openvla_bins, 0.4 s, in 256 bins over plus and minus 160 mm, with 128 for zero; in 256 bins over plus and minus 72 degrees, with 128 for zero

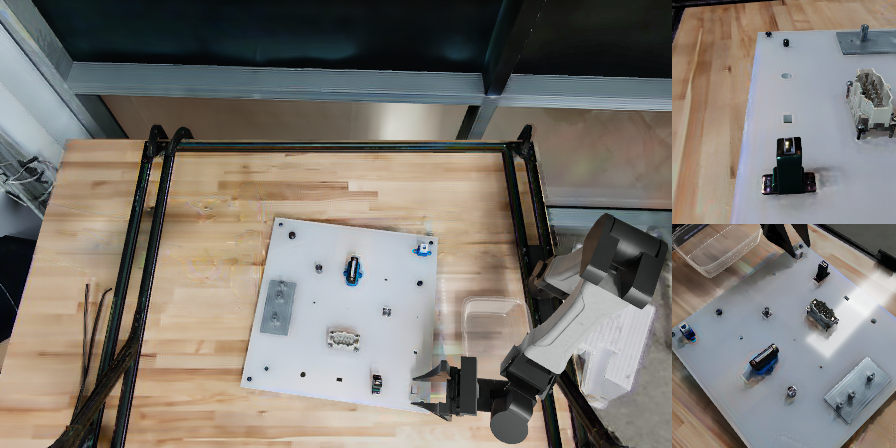R 161 330 932, -93 3 35, 14 -89 44, 43. Camera 1040, 0 -41 -91

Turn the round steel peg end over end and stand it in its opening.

123 113 109 122 129 133 145
